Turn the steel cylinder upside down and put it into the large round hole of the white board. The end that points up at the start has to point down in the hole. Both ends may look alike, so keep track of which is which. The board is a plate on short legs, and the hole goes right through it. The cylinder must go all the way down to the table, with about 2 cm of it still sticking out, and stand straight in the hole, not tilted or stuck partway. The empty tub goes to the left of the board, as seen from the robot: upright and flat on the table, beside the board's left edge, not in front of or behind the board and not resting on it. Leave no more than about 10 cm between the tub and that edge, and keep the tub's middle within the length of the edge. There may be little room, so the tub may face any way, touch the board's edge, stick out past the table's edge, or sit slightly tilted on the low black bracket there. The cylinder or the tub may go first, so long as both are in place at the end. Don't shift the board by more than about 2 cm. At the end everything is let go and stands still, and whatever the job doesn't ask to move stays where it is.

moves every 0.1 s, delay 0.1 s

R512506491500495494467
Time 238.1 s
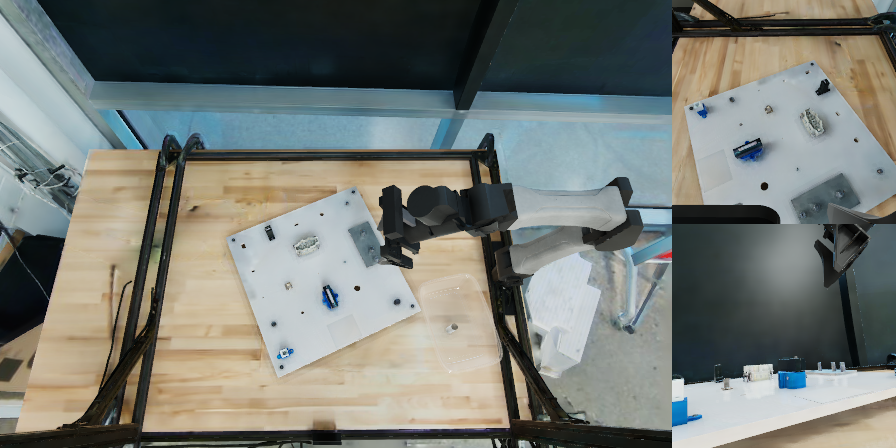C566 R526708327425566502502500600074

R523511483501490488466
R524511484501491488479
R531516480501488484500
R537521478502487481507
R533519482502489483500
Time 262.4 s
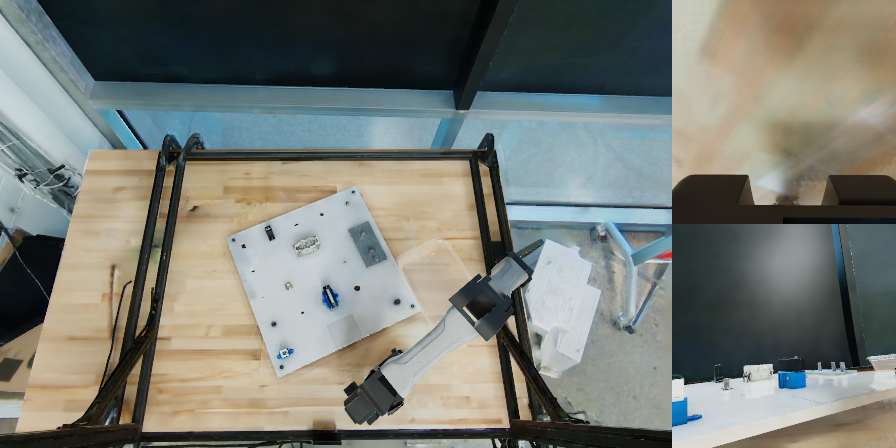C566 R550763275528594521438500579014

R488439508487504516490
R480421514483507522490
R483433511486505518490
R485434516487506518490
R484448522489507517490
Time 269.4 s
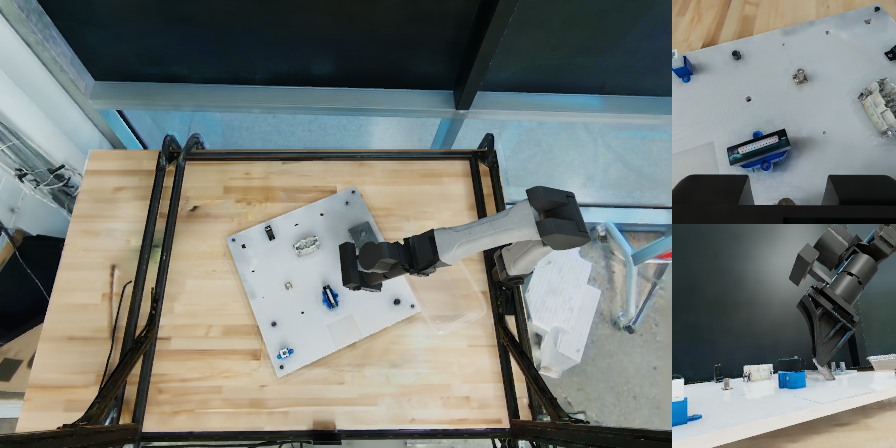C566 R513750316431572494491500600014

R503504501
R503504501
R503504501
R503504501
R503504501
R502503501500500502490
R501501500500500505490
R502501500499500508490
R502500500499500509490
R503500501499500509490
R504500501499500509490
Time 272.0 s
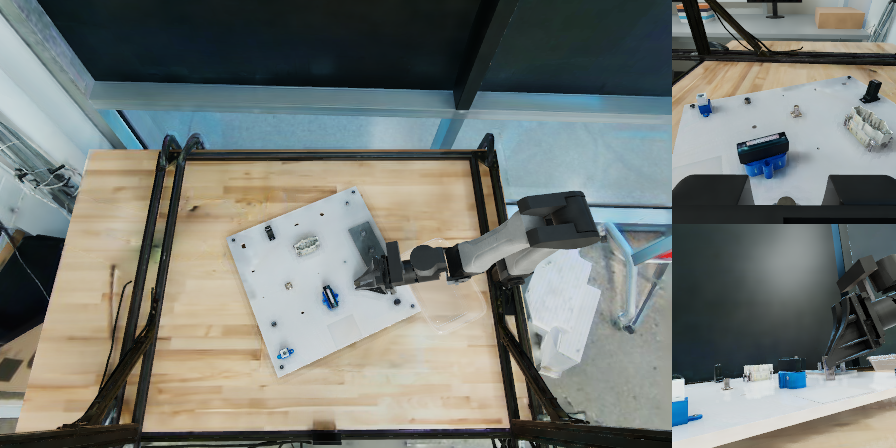C566 R516751317405530492491500600014

R499503500
R499503500
R498504500
R498502499
R498499499
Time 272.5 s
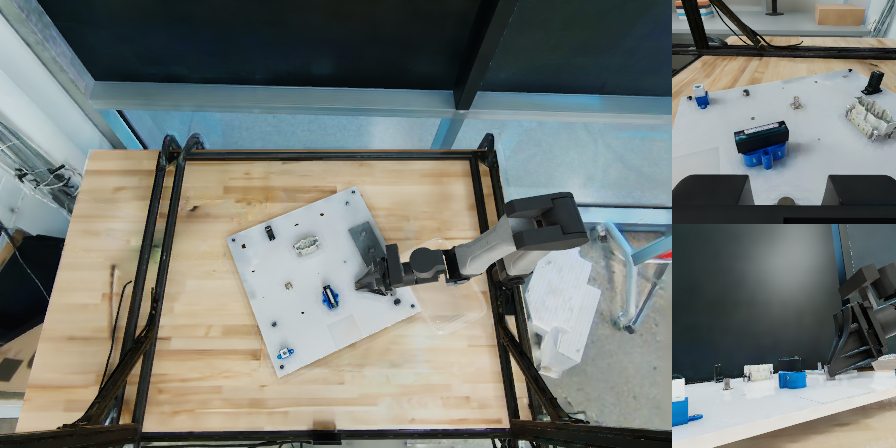C566 R517754317405530492492500600014

R498496499
R498496500
R498496500
R498496499
R498496500
R498496500
R498496499
R498496499
R498496500
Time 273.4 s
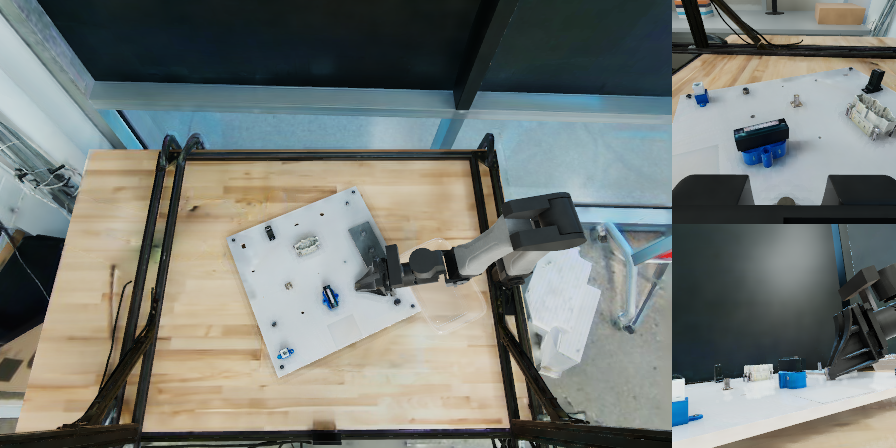C566 R517755317405530492491500600014

R498496500
R498496500
R498496499500500500533
R498496500500500500533
R498496500500500500530
R498497499499500501508
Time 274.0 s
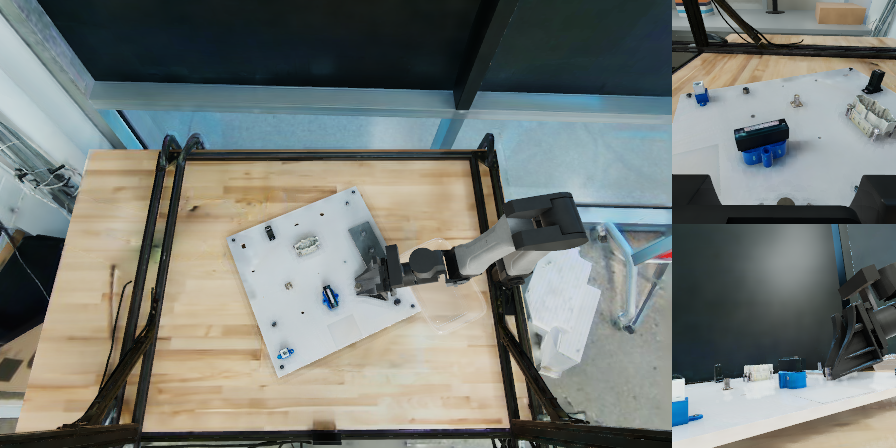C566 R517754317405531492491499600043

hold
hold
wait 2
R502481500499499499500
R506463500499498497500
R513451504497496493500
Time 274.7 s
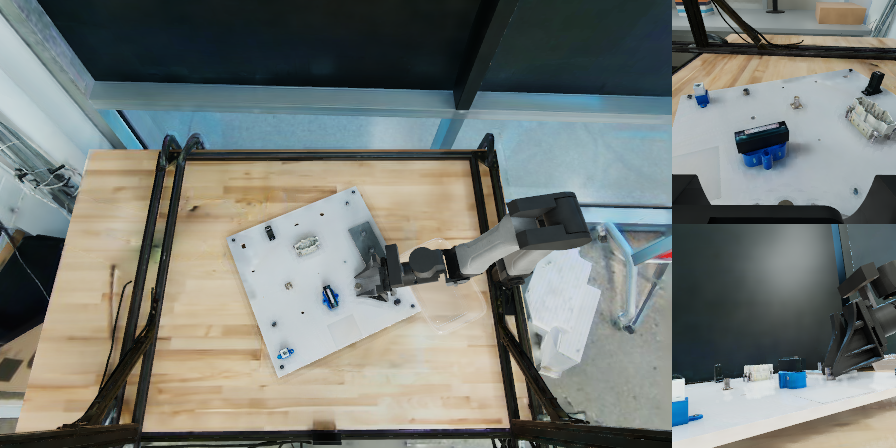C566 R517749317405530492491499600045

R521455509496494487500
R535486517497491475500
R547514518497487465500
R554533516497484460500
R557535513495482461500
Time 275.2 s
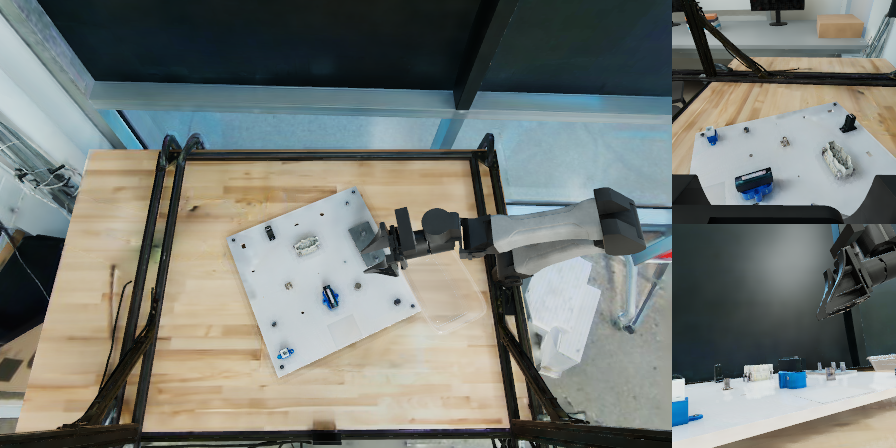C566 R520727325407535487488504599045

R557529509495480464500
R555521508494479467500
R553519508494478469500
R553519508494478469500
R554520508495478470500
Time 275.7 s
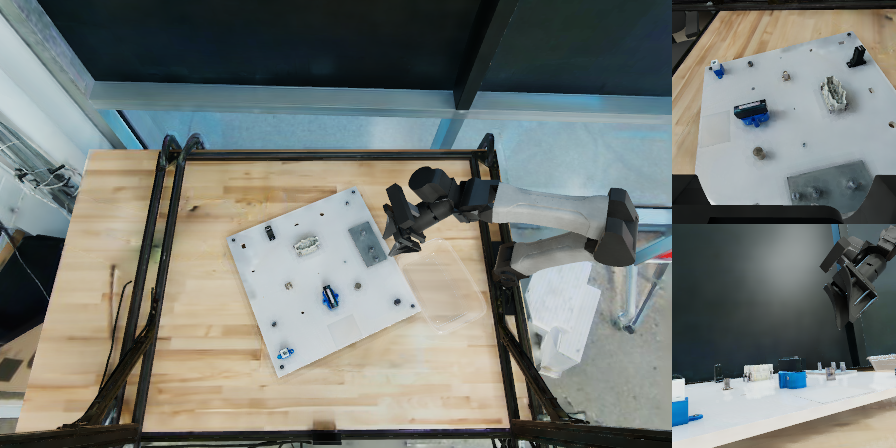C566 R535731336429565473476514596045

R554517507495478471500
R551518508496479474500
R546517507496481478500
R539516505496484482500
R531516503497487486500
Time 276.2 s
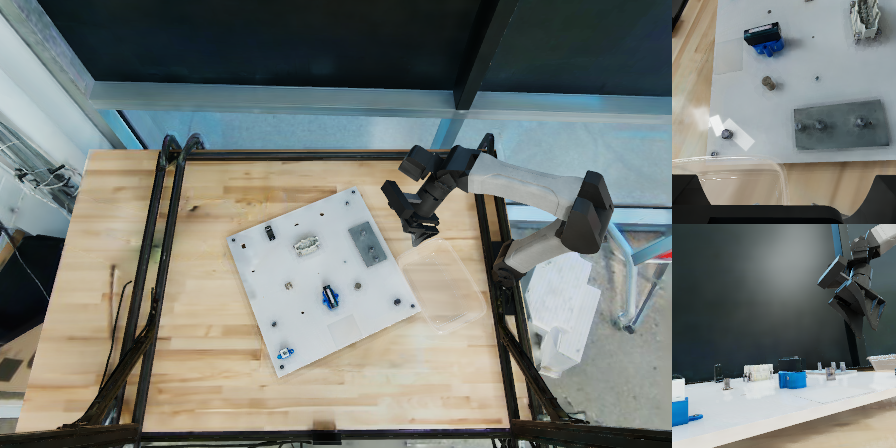C566 R550736342459581458463528589045

R522515504499490490500
R516514504500492492500
R512513505501494494500
R510512506501496494500
R509512506500497495500
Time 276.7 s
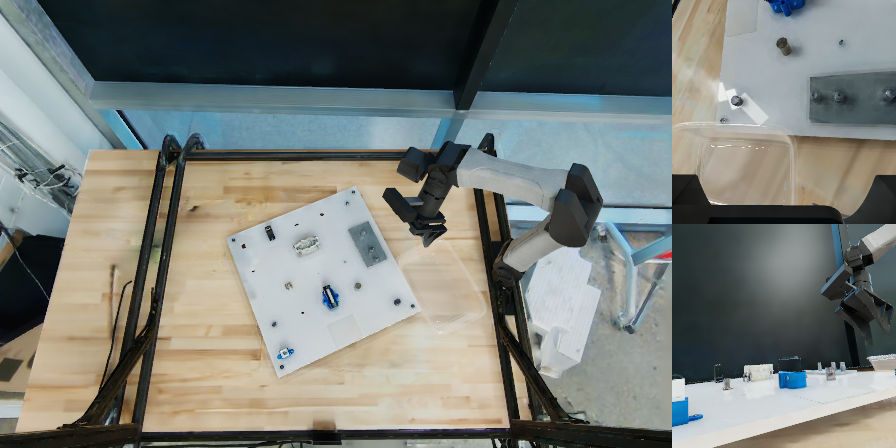C566 R557740343472584453457533584045

R509513505500497494500
R510514505500497494500
R509512503500497495500
R507509502499498496500
R507508501499499496500
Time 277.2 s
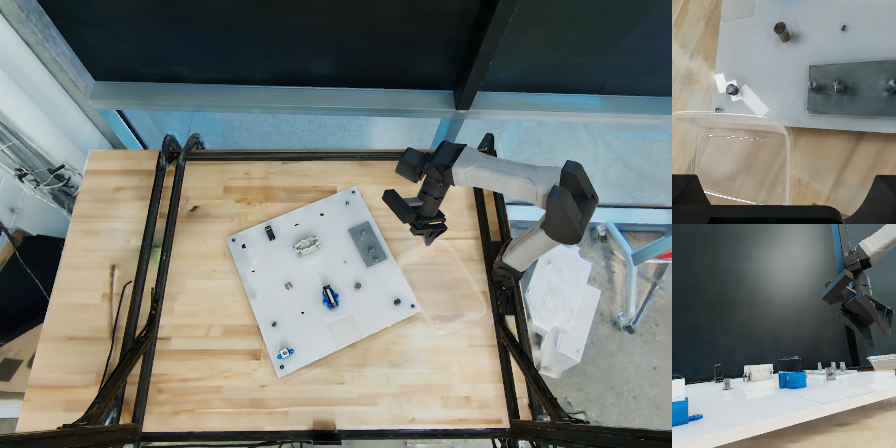C566 R558742344476585453455533583045

R506508501499499496500
R506507500499500496500
R505507500499500497500
R505506500499500497500
R504505500
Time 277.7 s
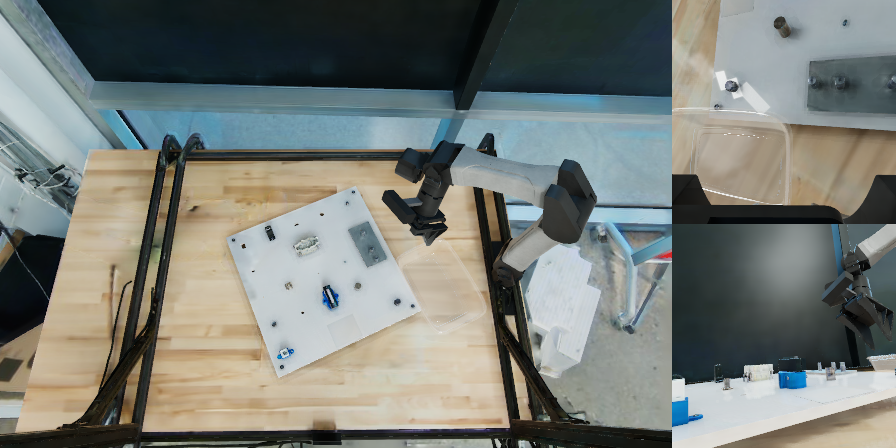C566 R559743345478585453455534583045

R503503499
R502502499
hold
hold
hold
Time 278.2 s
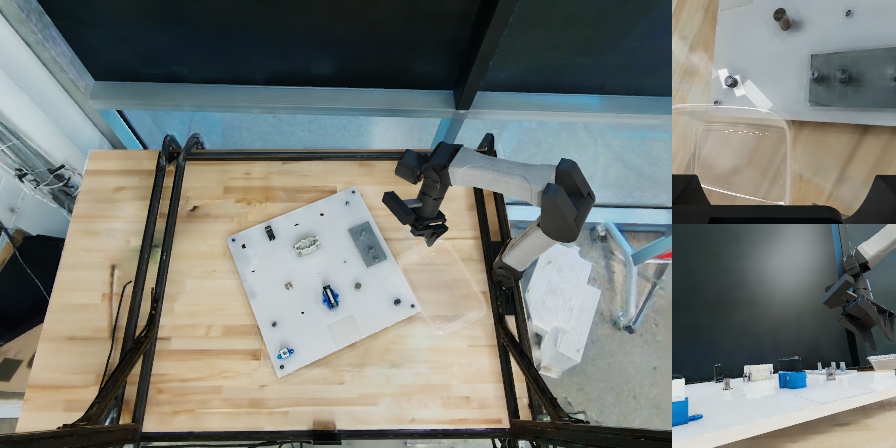C566 R560744344479585452456536582045

hold
R497509495
R496516491
R495518490
R491516491501501502490
R488513494501502503490
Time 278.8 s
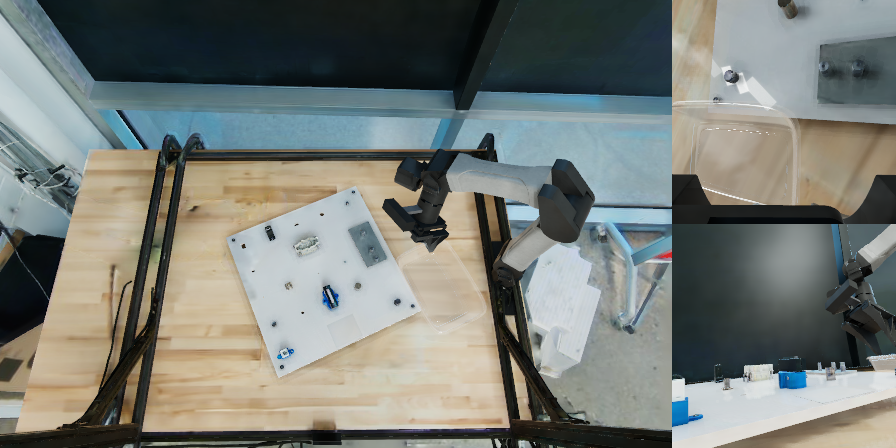C566 R561749341482585451456538582039

R487512495501502503500
R489508496501502503506
R489507496501502502500
R491507496
R491508495
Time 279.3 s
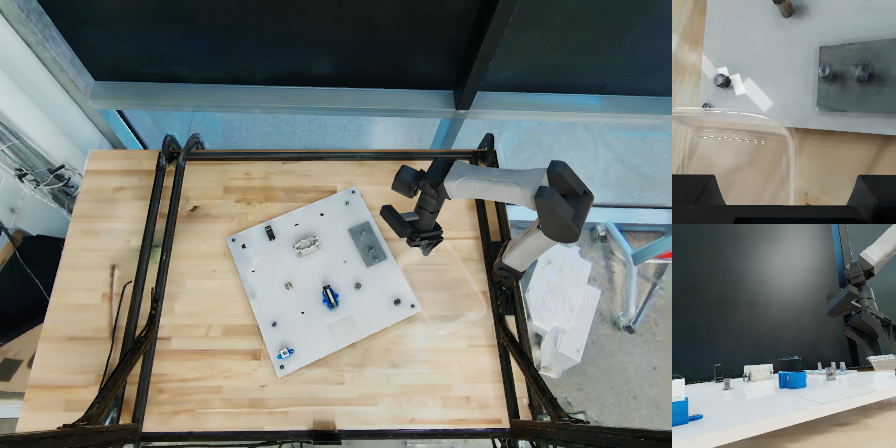C566 R559752340480586452456536583034

R492509495
R492509495
R493506496
R493503498500501502466
R494502498500501502466
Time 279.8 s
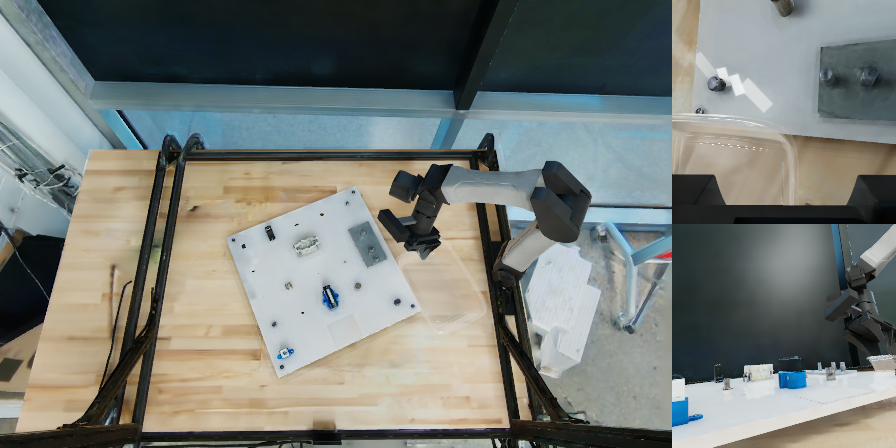C566 R559755339480586452457536583027

R495501498500501502480
R495501498499501501495
R496500498499501501495
R496500498499500501495
R496500498
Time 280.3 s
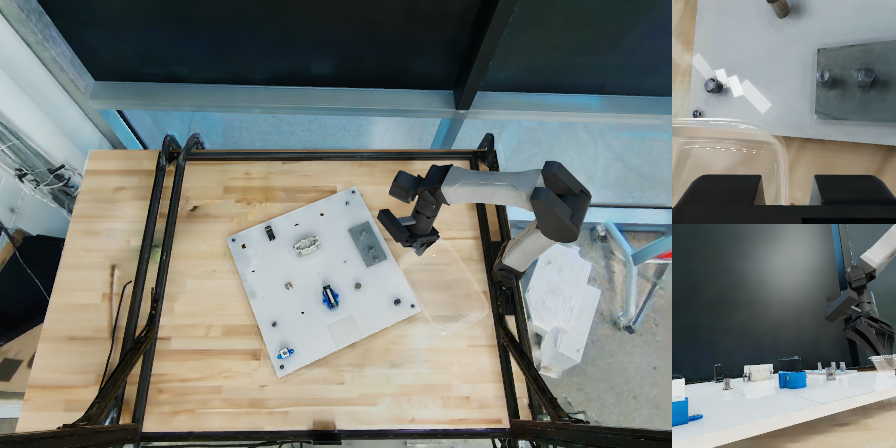C566 R558755339479586453457535583006

R497500498
R497500499
R498499499
R498499499
R498499499
R498499499
R498499499
R498499499
R498499499
R498499499
R498499499
R498499499
R498477499
R498456499
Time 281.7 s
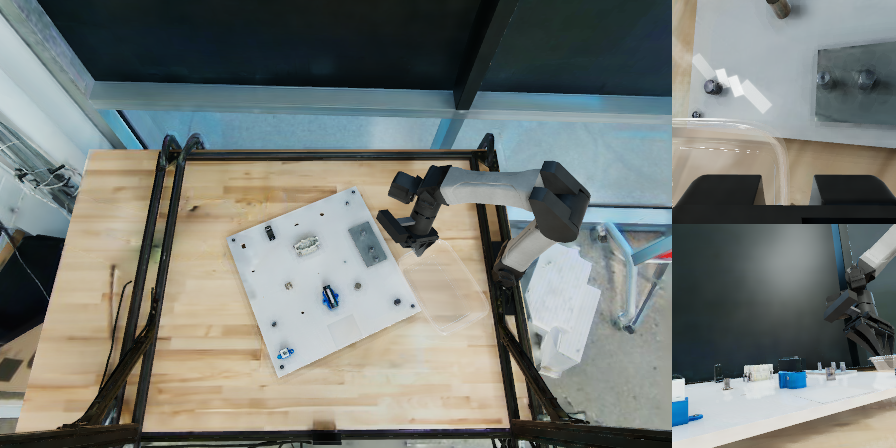C566 R558756338479586452457536583006

R498437497
R501428494
R506441480501502498495
R512458467500503493495
R514472460499504491495
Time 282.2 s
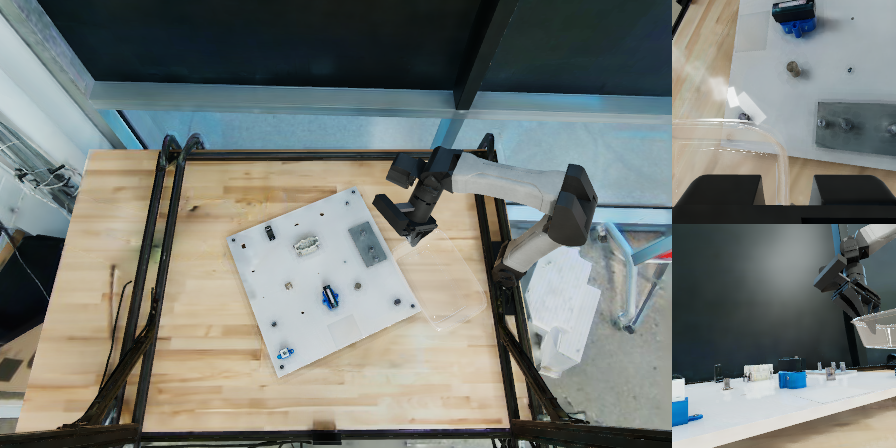C566 R551734335473584452452531582006

R510481460500505491495
R503485462501507494495
R498488463503508496495
R497491477504508498495
R494493480505509499495
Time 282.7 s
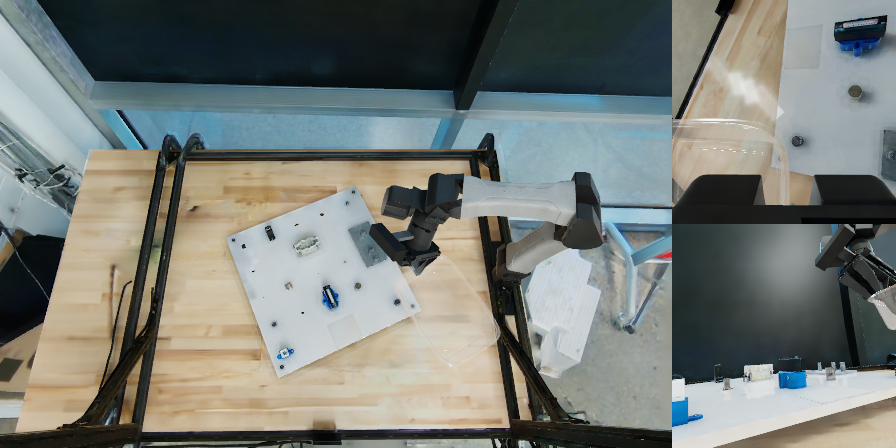C566 R550730317480583448453539579006

R492495479506509500495
R489496472506508501495
R492496480506507501495
R489498482506509501495
R487500480506509501495
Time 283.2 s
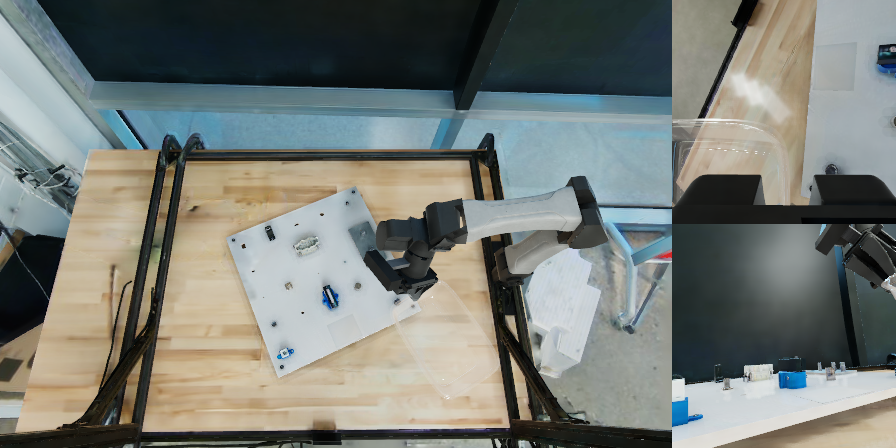C566 R548729303481583448455539580006

R484502473506509501495
R486502480506508501495
R484507482506509501495
R482511481506509502495
R481513480506509502495
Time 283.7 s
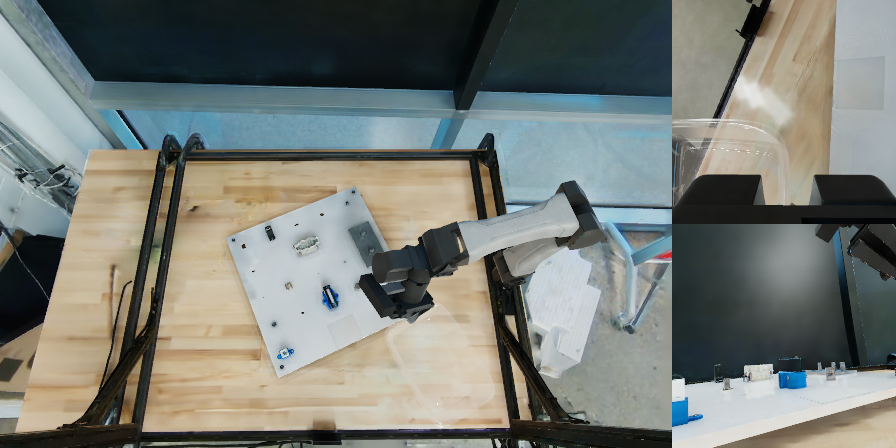C566 R545731290480584450457539582006

R484524486505507502495
R486534496505508503495
R490535504505507503495
R493537509506507502495
R492532509505506502495
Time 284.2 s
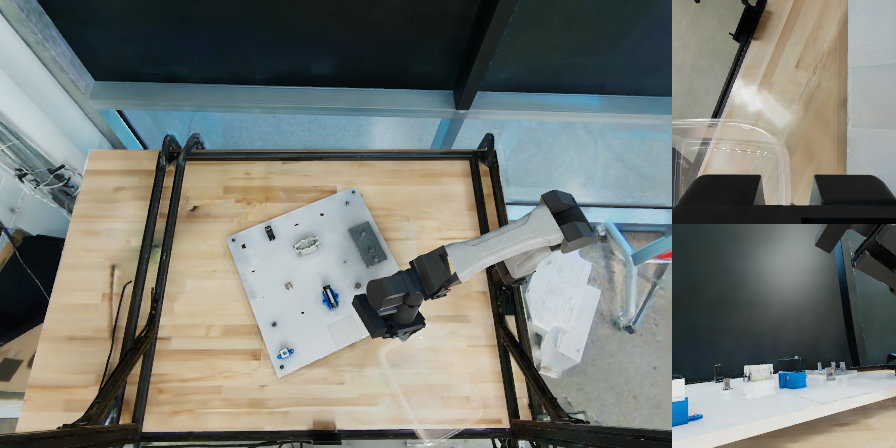C566 R542743283480585451460539583006

R492528508505505503495
R493524508505504503495
R494520509505504503495
R494518509505504502495
R495516509505504502495
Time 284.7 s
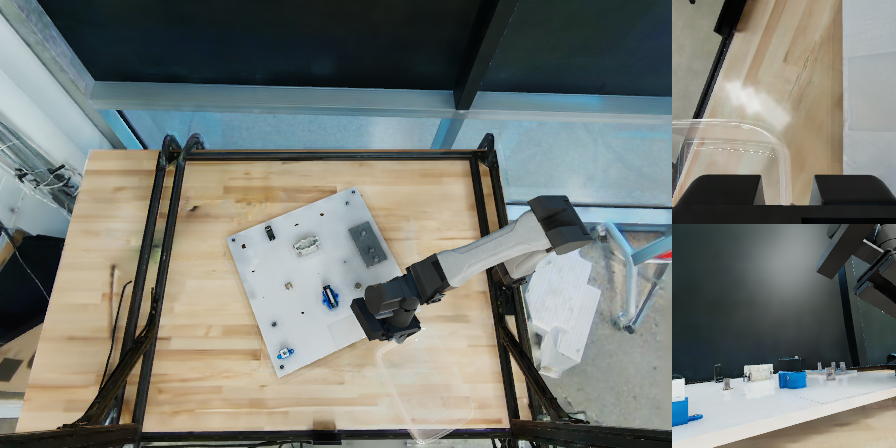C566 R541751283478584450460539583006

R497513510506504501495
R498513510506504501495
R499513511506504500495
R499515511506504500495
R500516511506504499495
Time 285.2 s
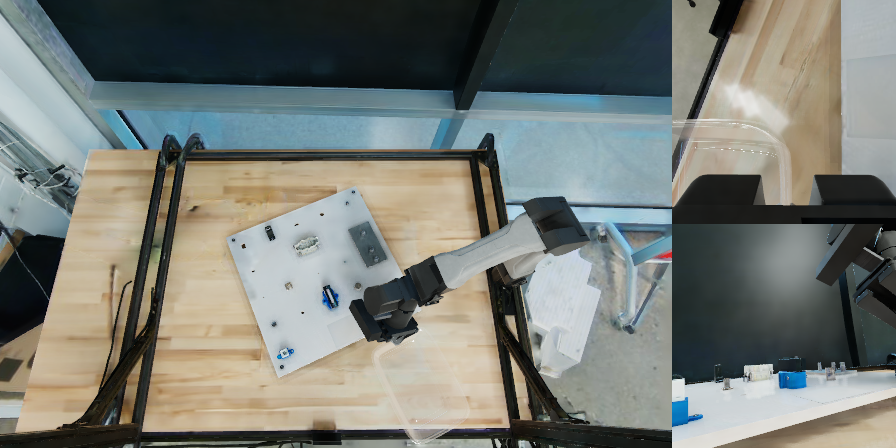C566 R540753282477583450460538583006

R500513511506504500495
R500511511506504500495
R500509511506503500495
R500508511506503500495
R500507511506503500495
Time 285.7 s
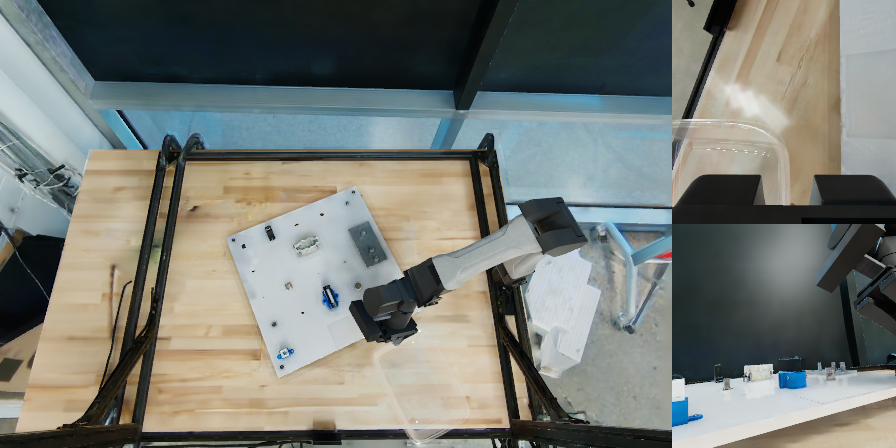C566 R540755282477583450460538583006

R500507511506503500495
R500507511506503500495
R501506510505503499495
R502505508504502499495
R503504506503501499495
R503503504
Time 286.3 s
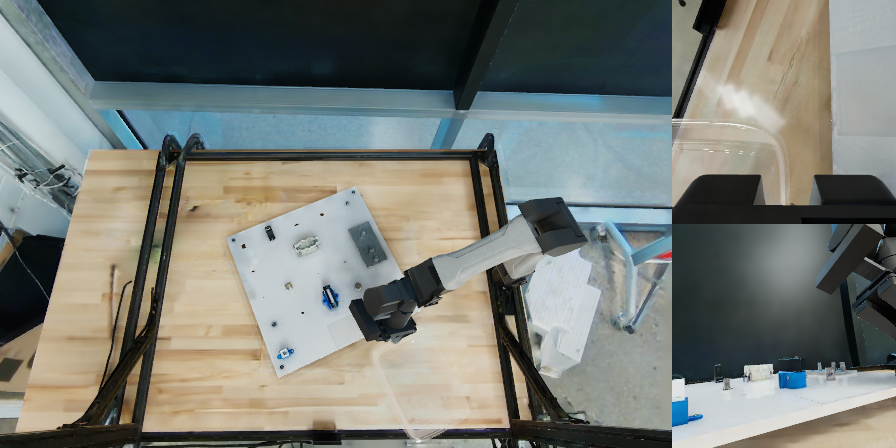C566 R539756284475585454461535585006

R503502503
R503502503
R503502503
R504502502
R504502502
R504502502
R503502503
R503502502
R503502502
R504502502
R503502502501500499529
R503501502501500499529
R503501501500500499525
